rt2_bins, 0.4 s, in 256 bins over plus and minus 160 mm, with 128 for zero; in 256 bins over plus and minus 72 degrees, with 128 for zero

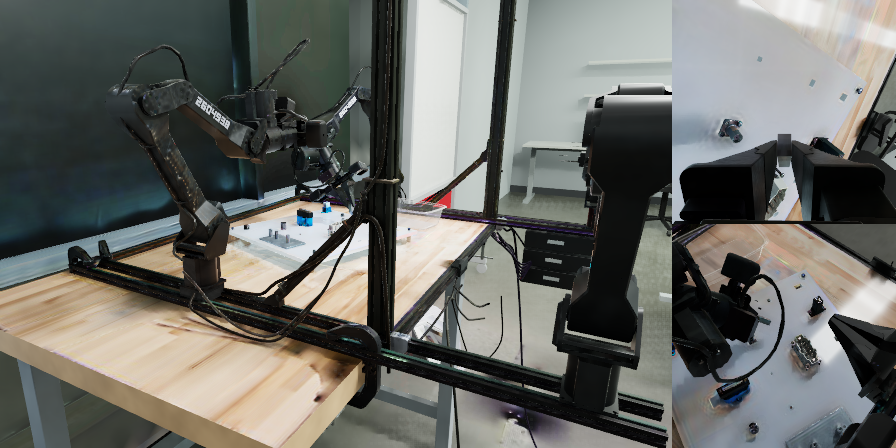R 360 31 89, 14 61 -78, -19 79 58, 10. Camera 1508 627 375, -84 -47 -26, -49 87 0

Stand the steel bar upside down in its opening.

0 126 184 132 126 173 70 255
